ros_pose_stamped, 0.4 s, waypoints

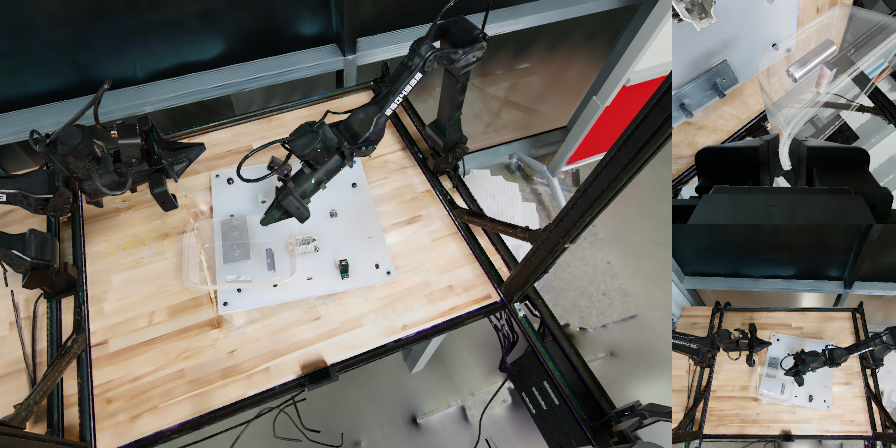R 468 92 163, 87 19 -46, 14 79 59, 7. Camera 494 562 856, -19 -50 -84, -94 35 0
pose: {position: {x: 0.4682, y: 0.0923, z: 0.1631}, orientation: {x: 0.216, y: 0.826, z: 0.239, w: 0.463}}
gripper: {position: 0.0065}

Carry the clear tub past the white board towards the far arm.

pose: {position: {x: 0.6275, y: 0.0894, z: 0.1397}, orientation: {x: 0.296, y: 0.779, z: 0.142, w: 0.534}}
gripper: {position: 0.0000}
